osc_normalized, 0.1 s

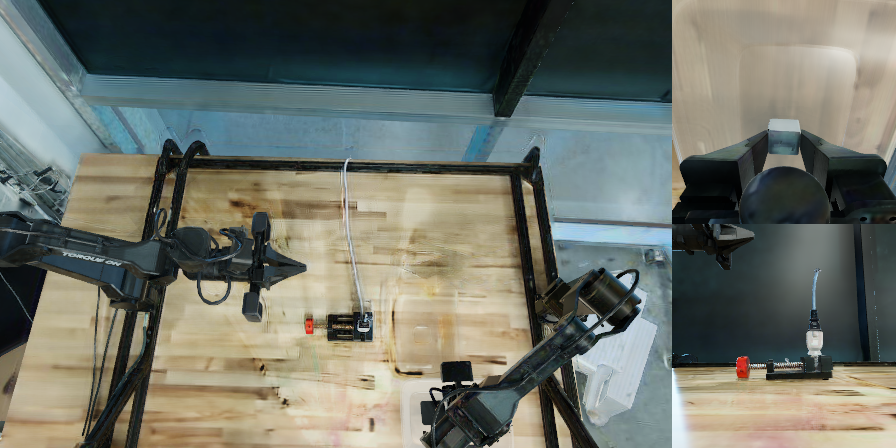R 230 224 38, -2 0 -100, -6 100 0, 29. Camera 473 269 1082, 1 -40 -91, -100 -3 0

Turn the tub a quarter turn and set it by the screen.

[0.000, 0.021, -0.010, 0.001, 0.001, 0.014, 1.00]
